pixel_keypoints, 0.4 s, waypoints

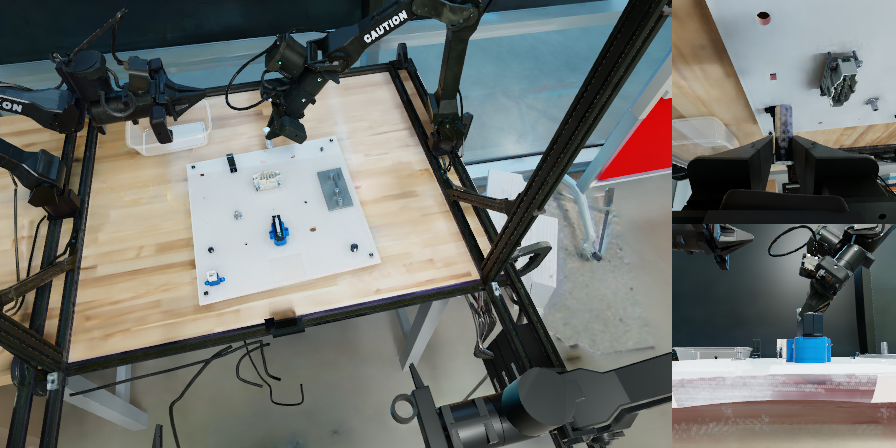R -151 -209 1004, -63 58 51, 20 76 -62, 15. Camera 838, 0 -56 -83

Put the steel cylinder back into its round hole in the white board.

R494366442464435420468442427
